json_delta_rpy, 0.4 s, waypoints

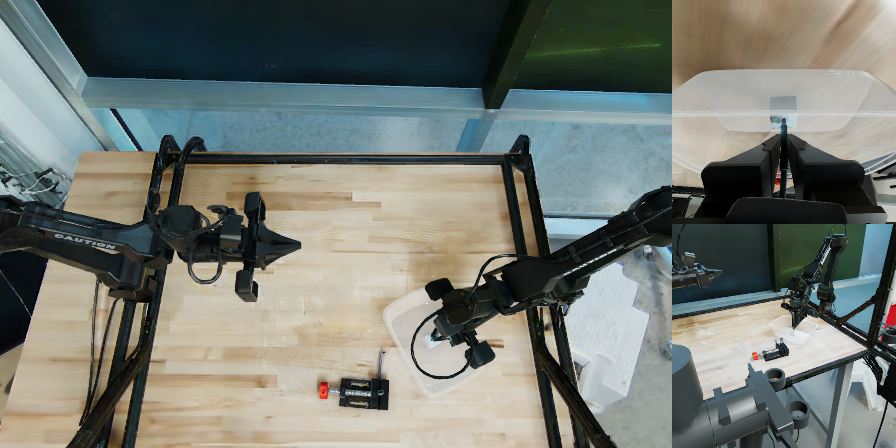R 257 100 50, 48 23 -85, -44 90 0, 6. Camera 472 304 1032, 0 -43 -90, -100 0 0

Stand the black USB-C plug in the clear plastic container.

{"arm": {"position": {"x": -0.4, "y": -0.4, "z": -8.8}, "rotation": {"roll": 0.0, "pitch": 0.2, "yaw": 0.3}, "grip": 0.00}}
